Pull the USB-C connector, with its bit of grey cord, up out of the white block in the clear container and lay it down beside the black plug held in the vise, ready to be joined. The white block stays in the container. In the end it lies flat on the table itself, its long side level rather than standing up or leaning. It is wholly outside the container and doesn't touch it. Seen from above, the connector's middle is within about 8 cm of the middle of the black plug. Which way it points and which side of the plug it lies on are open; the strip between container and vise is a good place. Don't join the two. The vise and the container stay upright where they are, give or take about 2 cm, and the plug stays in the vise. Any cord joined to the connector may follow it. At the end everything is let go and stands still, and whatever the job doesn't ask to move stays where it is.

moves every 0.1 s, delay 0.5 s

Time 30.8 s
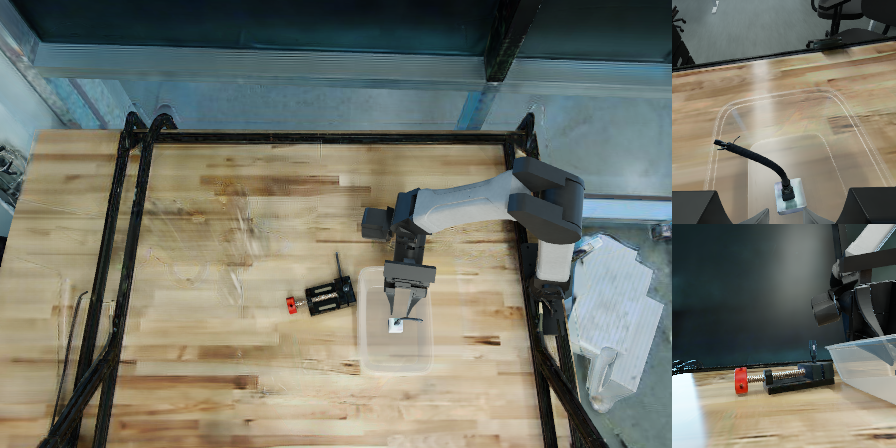C568 R535762308489549414401504515029

R497498500
hold
hold
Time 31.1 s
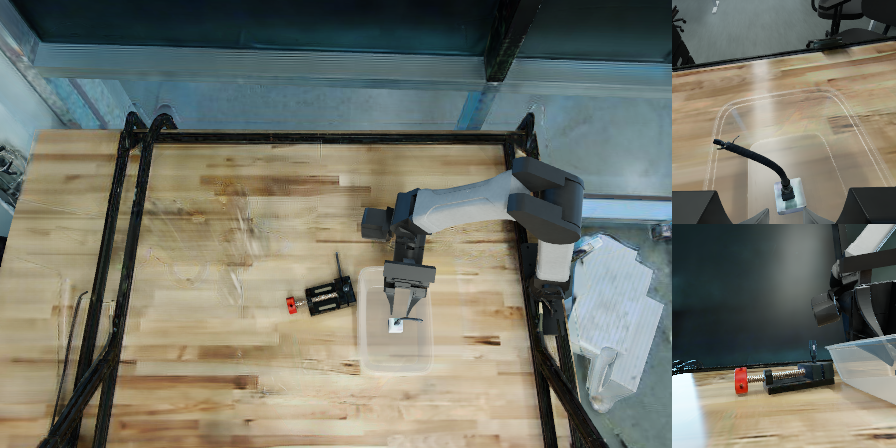C568 R535762308489549414401504514029

hold
hold
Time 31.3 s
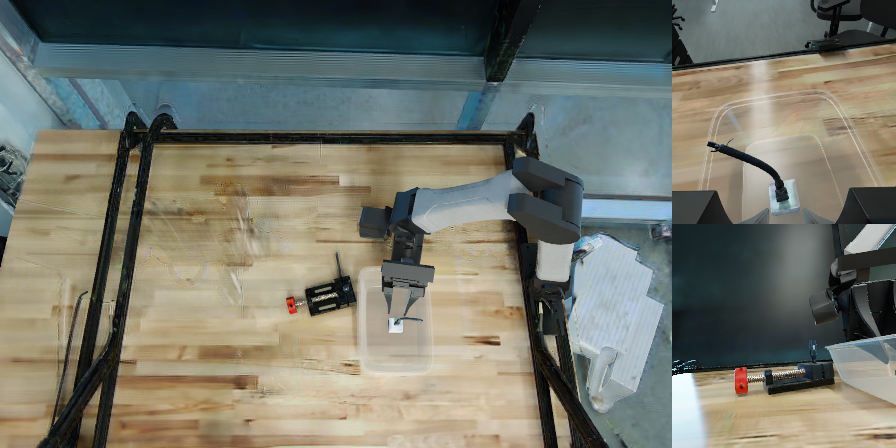C568 R533761309488550414401502514029

R501500497501499500500
R501500494501498500500
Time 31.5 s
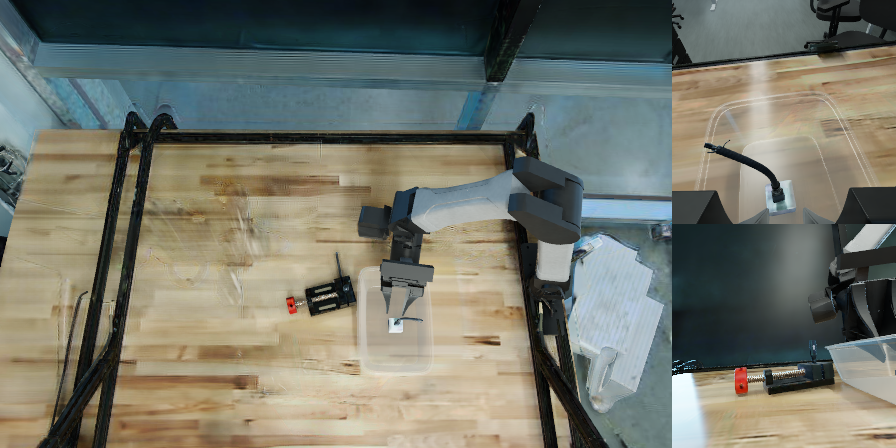C568 R533761309488550414401501514029

R502500490501496500500
R503500488501496500500
R502500490501496500500
R502501492501497500500
R501501497
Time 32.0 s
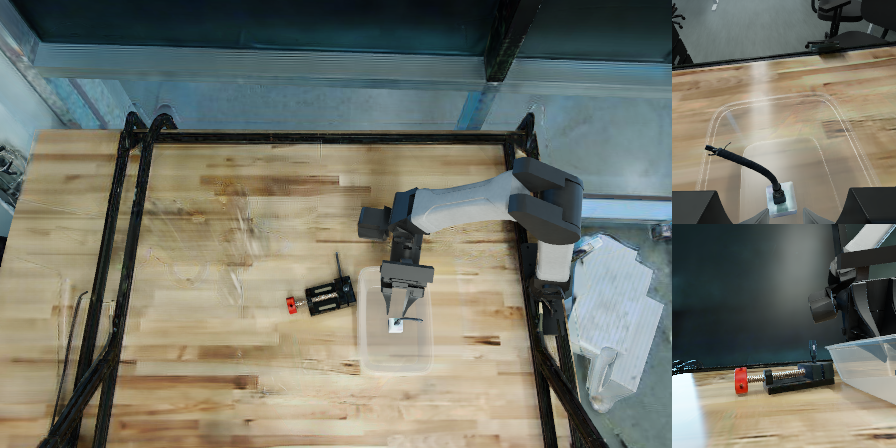C568 R533761308489550414401501513029

hold
hold
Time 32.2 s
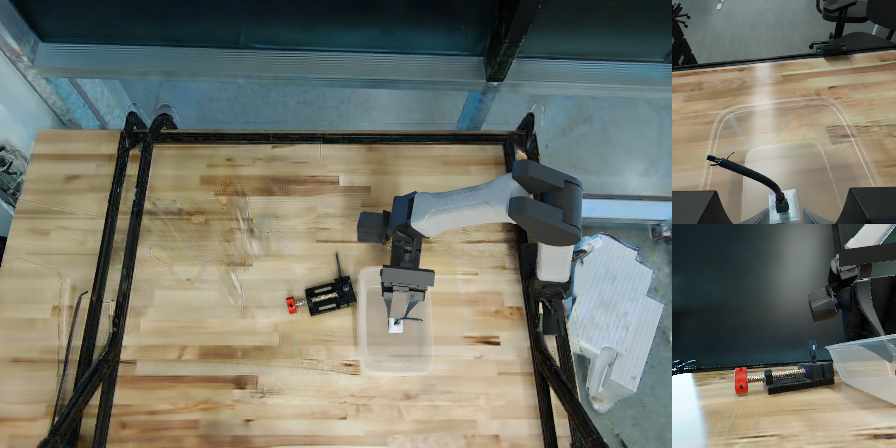C568 R533761306492550414401501510029

hold
R500501501501500500472
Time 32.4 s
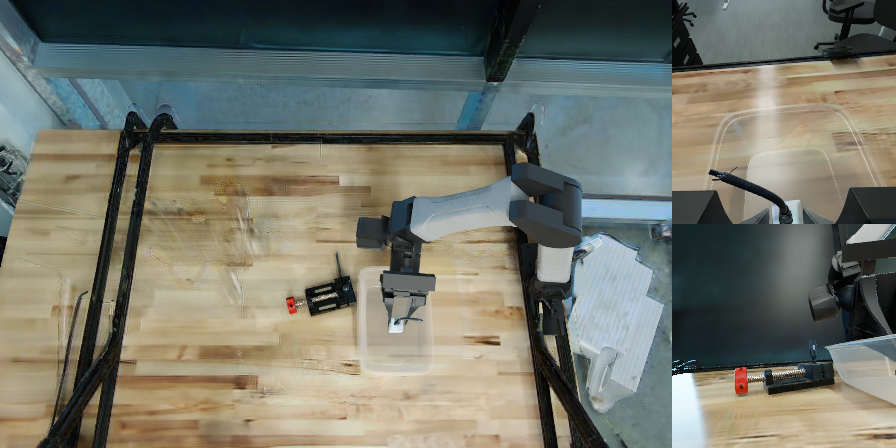C568 R534761304494550413400501508029

R500501501501500500472
R500501501501500500486
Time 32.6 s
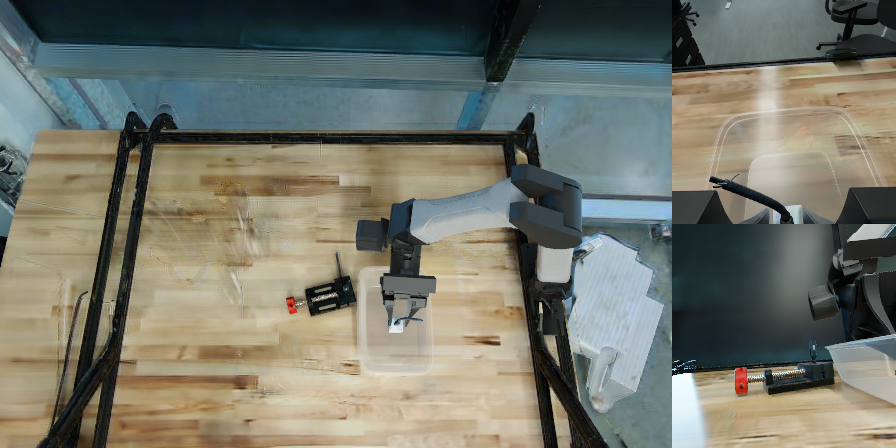C568 R534761303495550413400501507029

R500501501501500500492
R500501501501500500492
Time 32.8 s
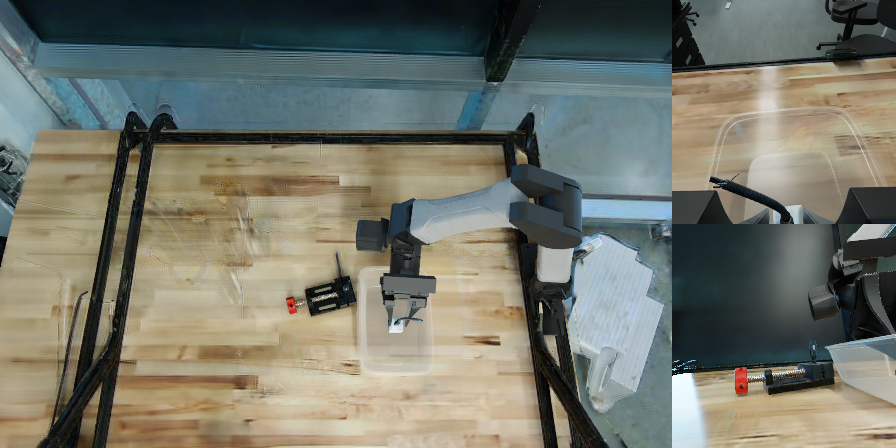C568 R534761303495550413400501507029

R500501501500500499492
R501500501
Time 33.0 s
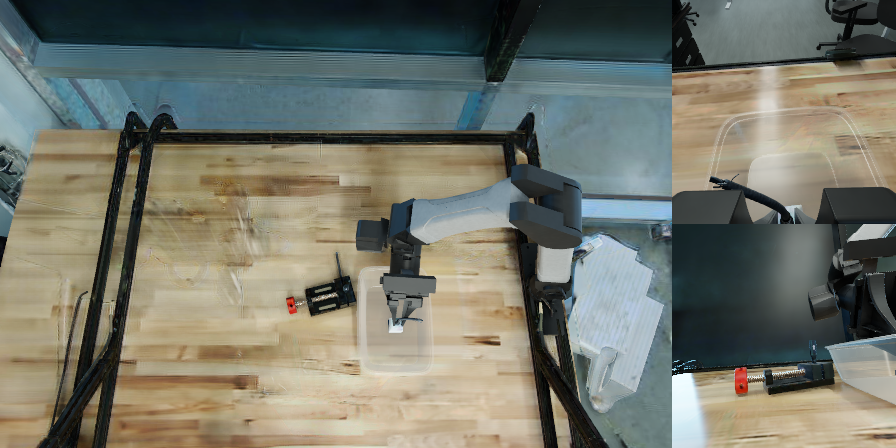C568 R534761303495550413400501507011

hold
hold
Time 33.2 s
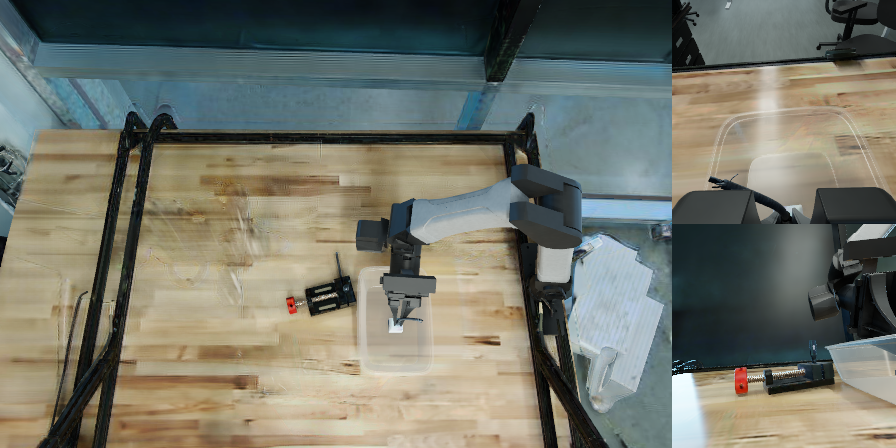C568 R534761303495550413400501507009

hold
R500498501500500501492
R499496501
R499491501501500503492
R498486501501500505492
R498478501501500507492
R497471501501501510492
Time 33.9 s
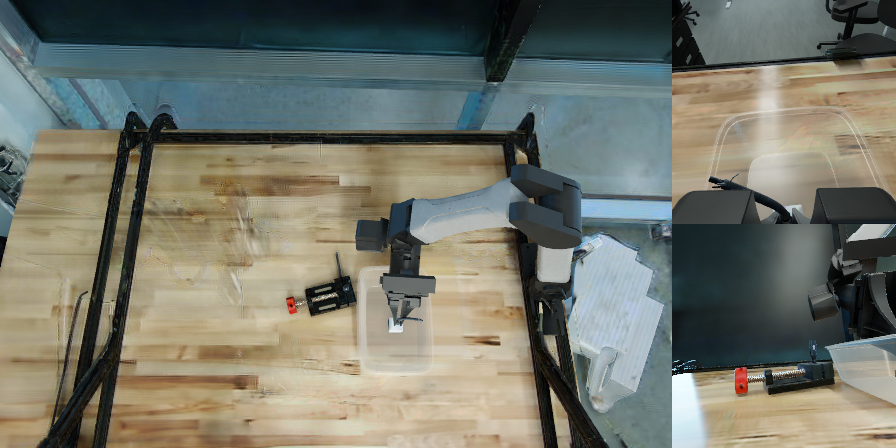C568 R534761303495550413400501507009

R493458503503505507492
R491451505504510502492
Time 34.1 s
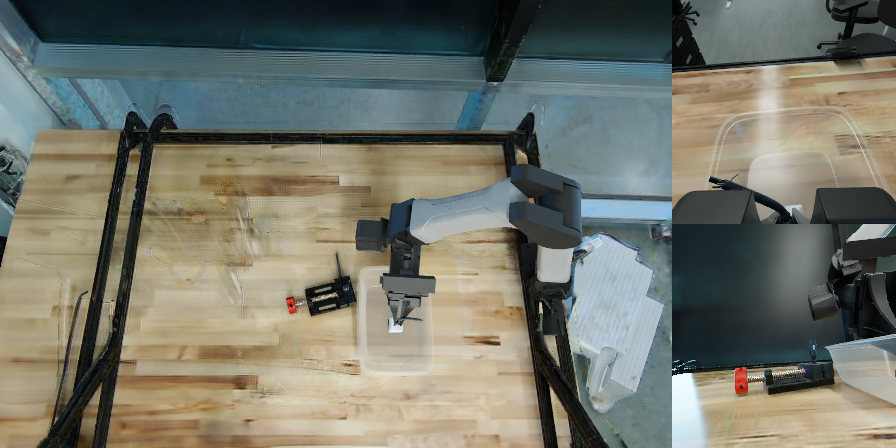C568 R534761303495550414400501507009

R482454512505519489492
R475460518505527478492
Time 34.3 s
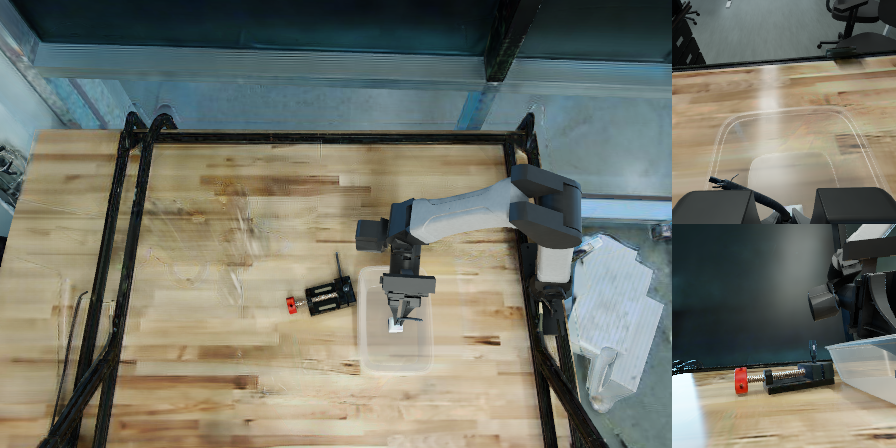C568 R534760303495550414400501506009

R474472521504533469492
R477484521502536462492
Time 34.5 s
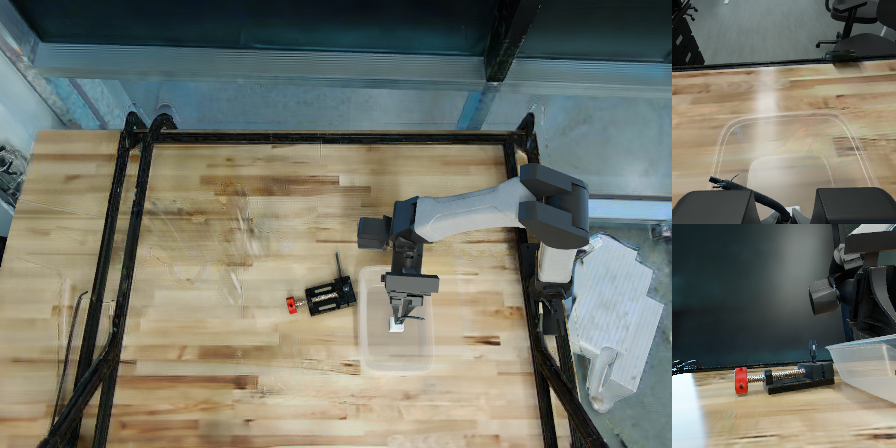C568 R534757304493552415400498507009

R481496523501539458492
R481500524501541457492
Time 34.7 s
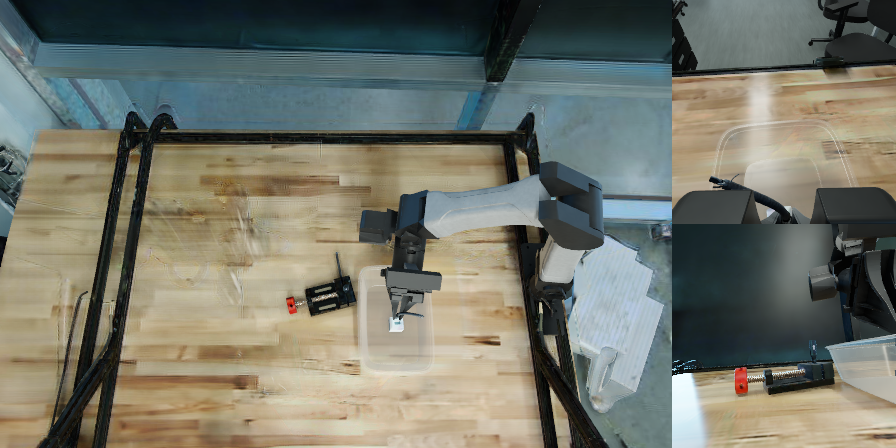C568 R532750305489554416401497511009

R481498523500542459492
R481498522500543461492
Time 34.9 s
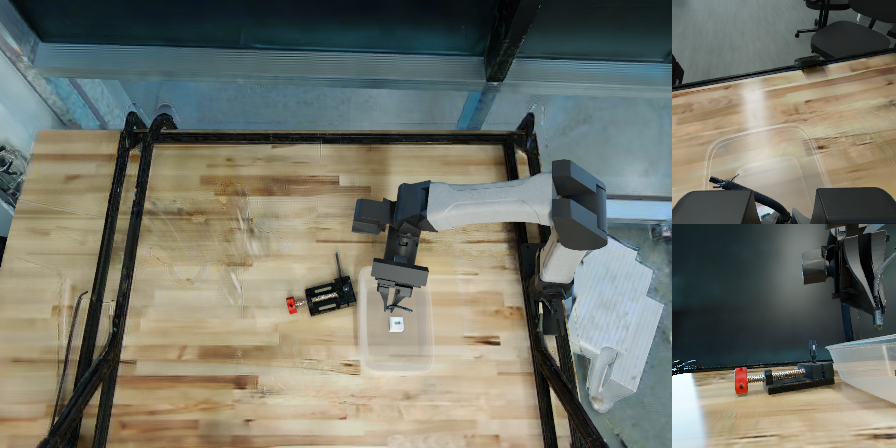C568 R526743307484558420403504523009

R481499521499544462492
R481500521499544463492
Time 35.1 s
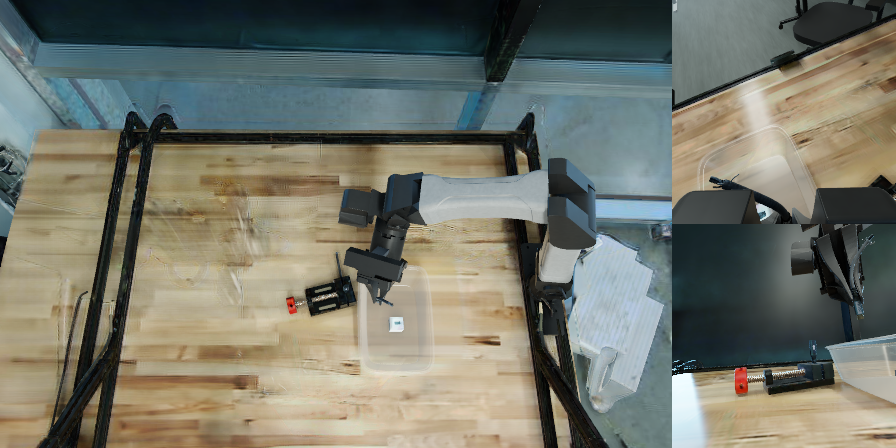C568 R522741310482562424410521539009

R480501521499545464492
R480502521499546465492
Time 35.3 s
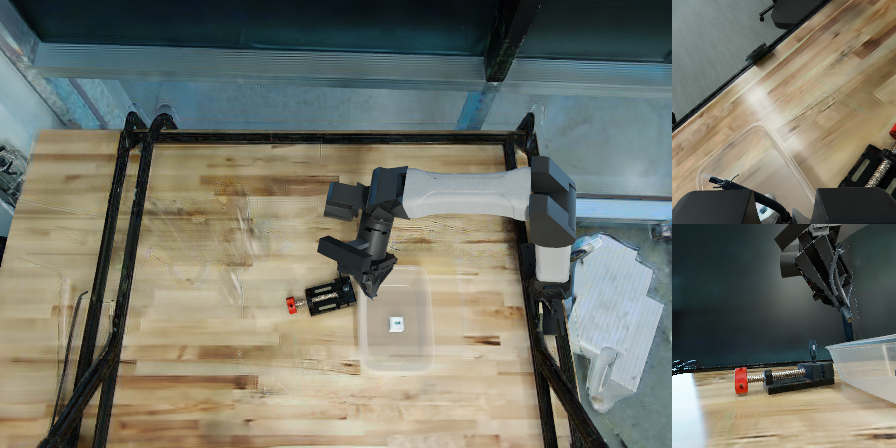C568 R518741314481567428425538555009

R479504521499547467492
R479506520499548468492
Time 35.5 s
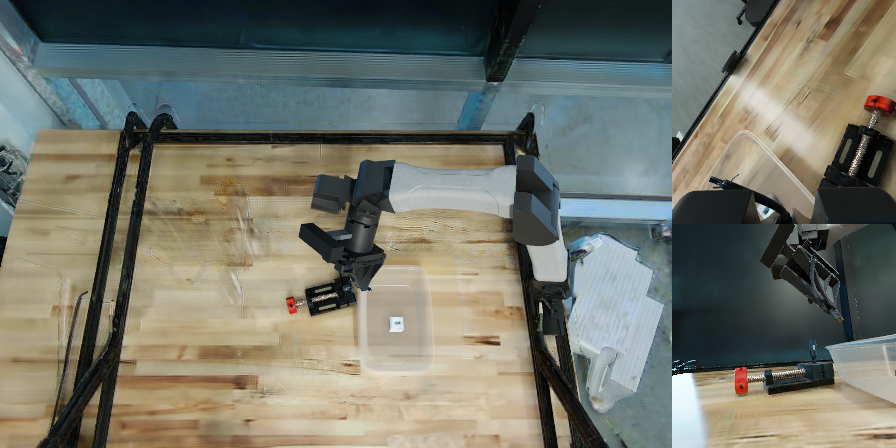C568 R514741317480571433446549568009

R479509520498548468492
R478512520498549468492
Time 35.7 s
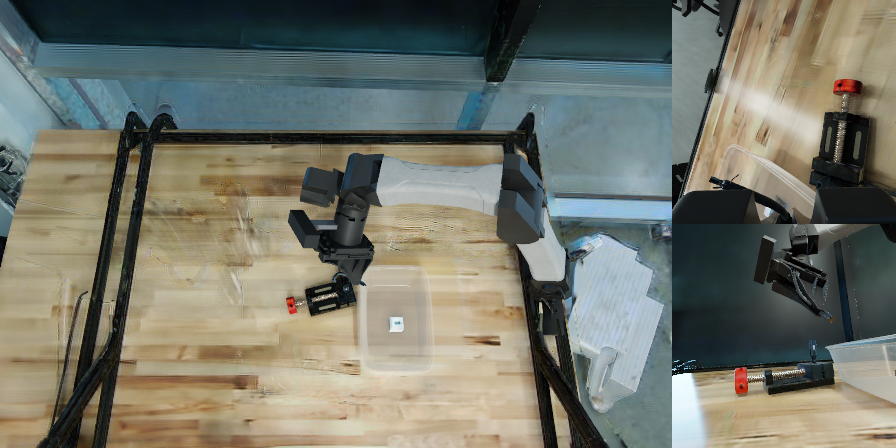C568 R510741321480576438477558578009

R478518520499548468492
R479523519499548469492
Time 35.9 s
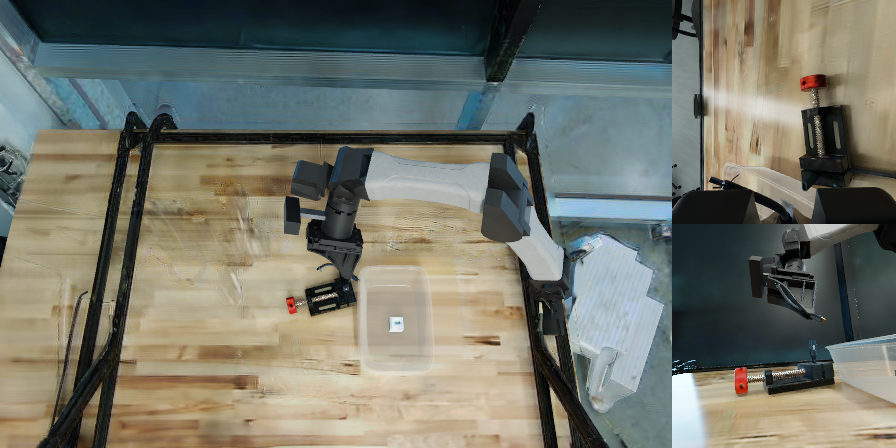C568 R507742324479579442498559581009

R483530516500546469492
R488534514500543469492
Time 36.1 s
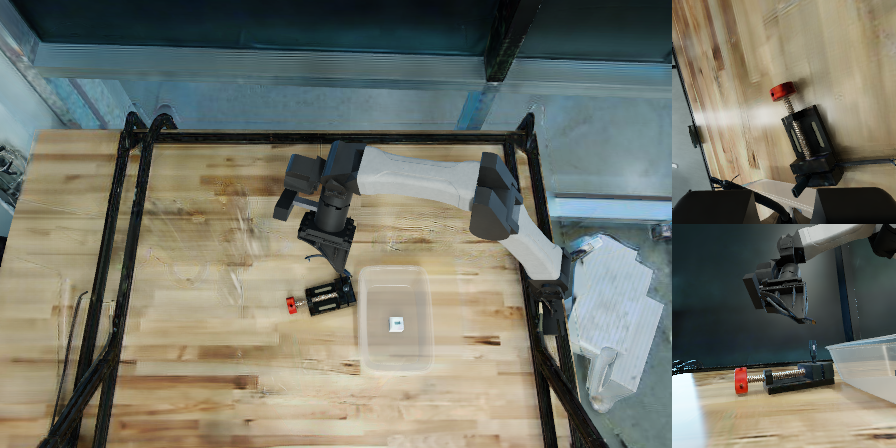C568 R504743327479582447525557578009

R492535510499533475492
R494534508499524481492
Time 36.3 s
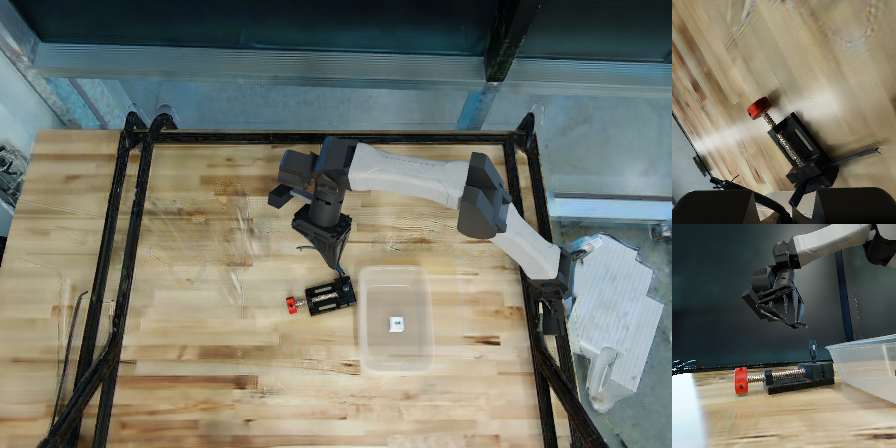C568 R501745329481585451550551569009

R497530506499515487492
R498525505498509491492
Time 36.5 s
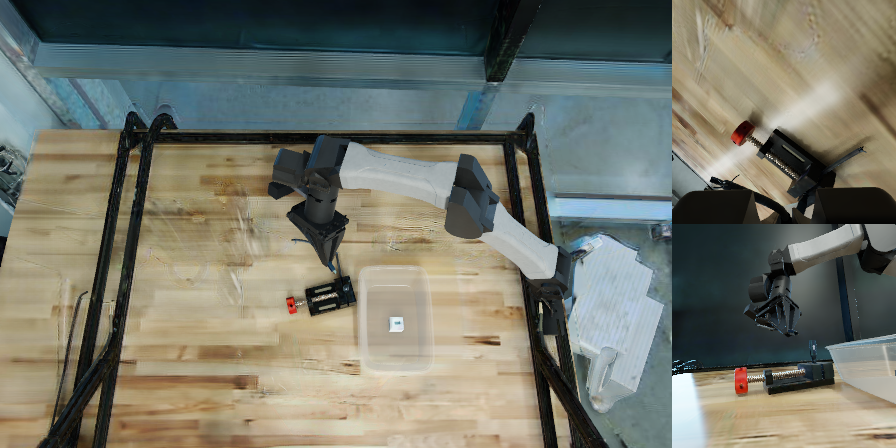C568 R498749332484588455572542556009

R499520505498506494492
R499516505498504496492
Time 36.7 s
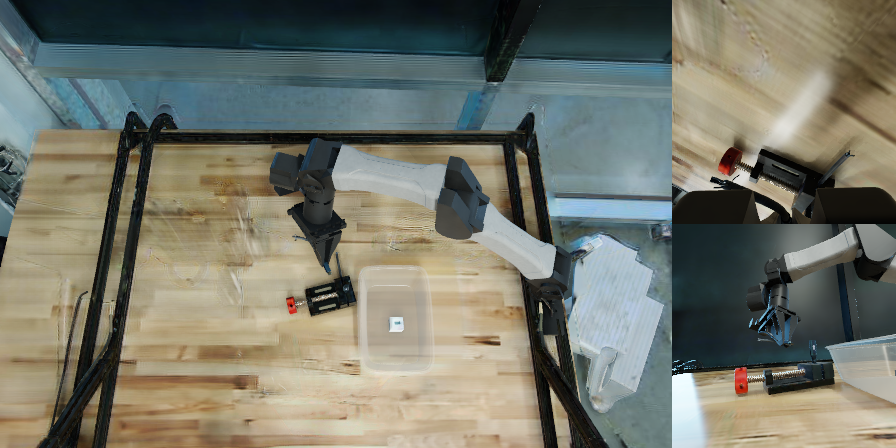C568 R496755333490590458587529541009

R499512505498503497492
R499508505498503498492
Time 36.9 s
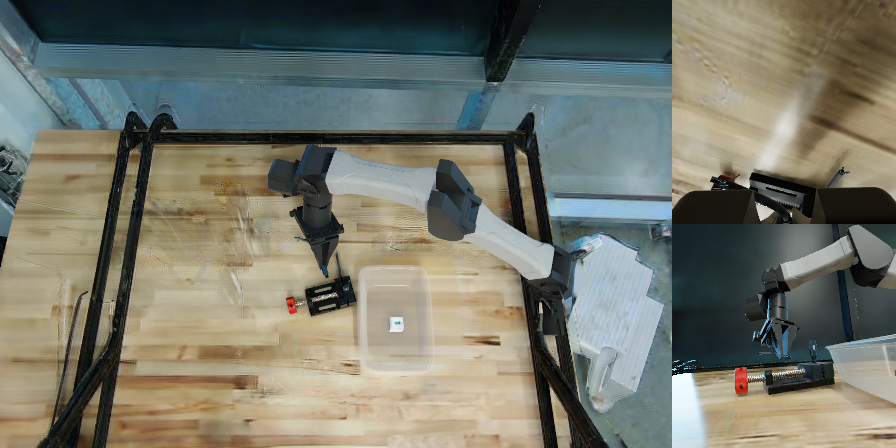C568 R496761334495591459593520532009

R500505504498503499492
R500503504499503499492
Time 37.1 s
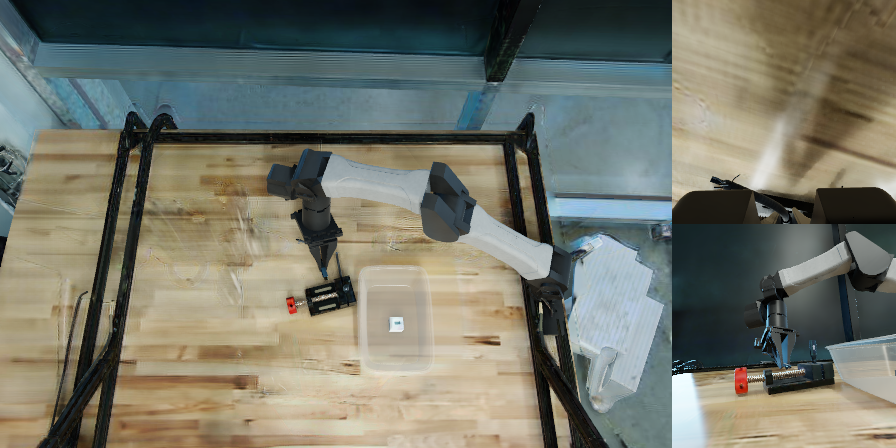C568 R496765334498591458594516529009

R500502504499503499492
R501502504498503499492
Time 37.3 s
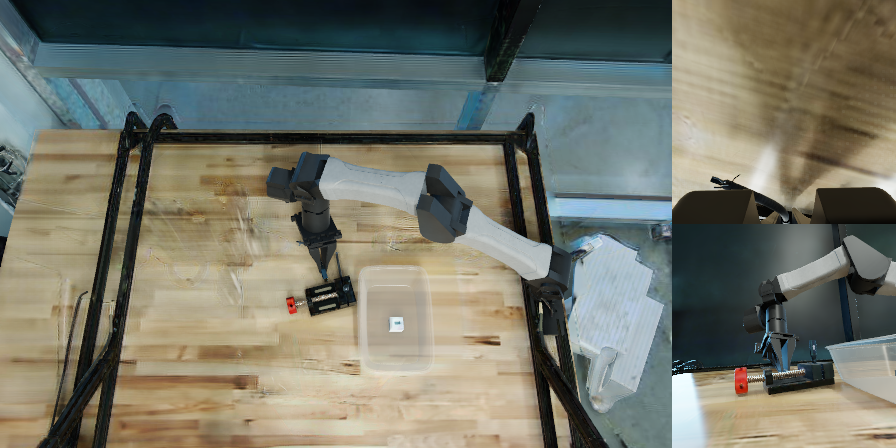C568 R496768334499591458595514528009

R500502504498503500492
R500502504498503499492
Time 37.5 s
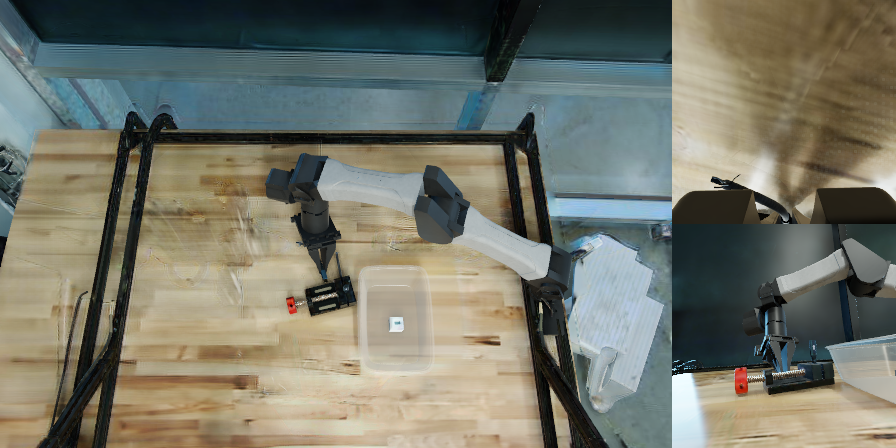C568 R496769334500591458595513528009

R502501503498503499492
hold
R501500498
R501500498
R501500498
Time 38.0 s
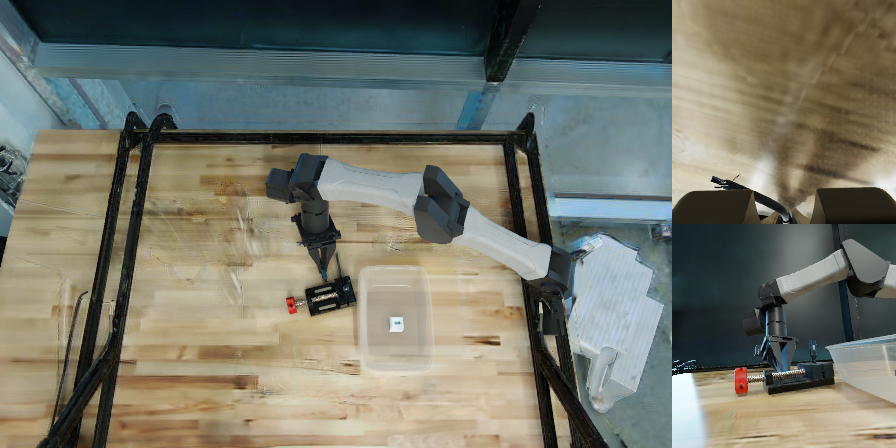C568 R496769334500591458595513528009

R501500498
R501500499501499500514
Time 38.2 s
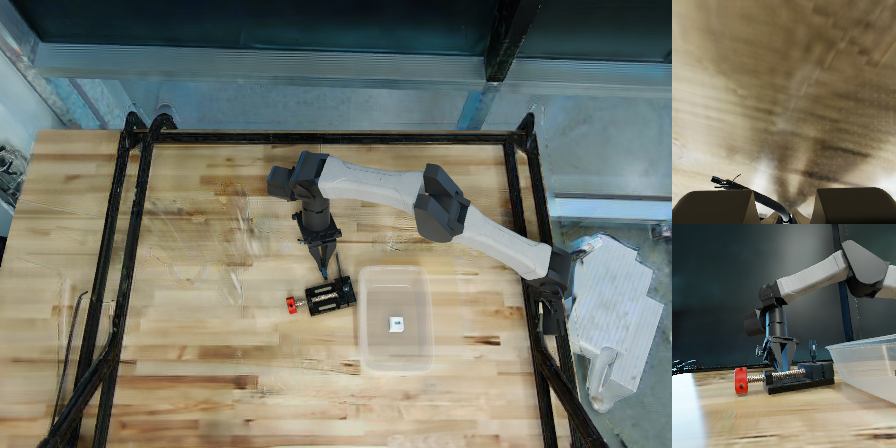C568 R496769335500590457596513525009

R501500500501499500511
R501500500501499500510
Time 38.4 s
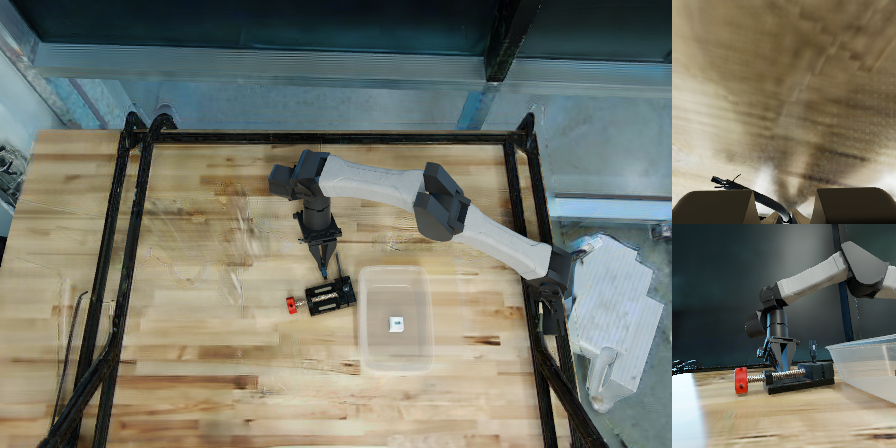C568 R496769335499590456596513524009

R504501501502498498500
R504501501503498499500
R503501501
